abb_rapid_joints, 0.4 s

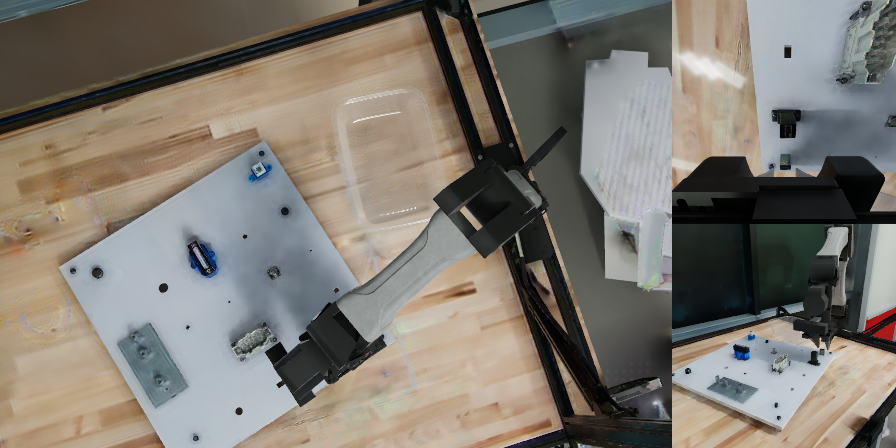R joints 23 112 83 -63 0 6, 285 125 62, -3 0 -100, 29 -96 0, 31. Camera 358 212 1451, -5 -18 -98, -96 29 0
MoveAbsJ [22.8,111.7,83.1,-62.9,-0.2,5.8], vmax, fine, tool0;
g_MoveTo 31.5;

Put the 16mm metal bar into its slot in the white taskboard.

MoveAbsJ [23.0,102.2,85.4,-73.7,0.5,6.3], vmax, fine, tool0;
g_MoveTo 31.3;
